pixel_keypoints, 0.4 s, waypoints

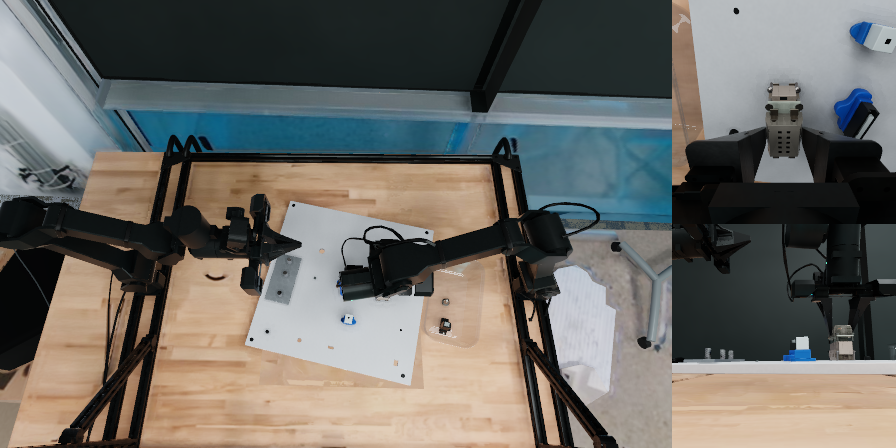R 111 134 966, 0 18 98, -100 -2 1, 33. Camera 1022, 0 -42 -91

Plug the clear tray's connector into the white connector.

R554586511552590509544589509
